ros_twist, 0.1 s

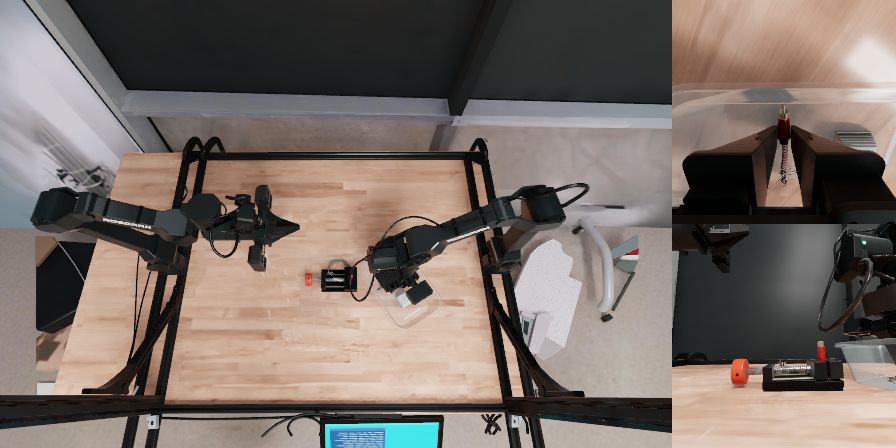R 280 43 19, 6 3 -100, -52 85 0, 10. Camera 452 344 1028, 0 -42 -91, -100 -1 0

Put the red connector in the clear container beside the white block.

twist: {linear: {x: 0.000, y: 0.000, z: 0.000}, angular: {x: 0.00, y: 0.00, z: 0.00}}
gripper: {position: 0.026}
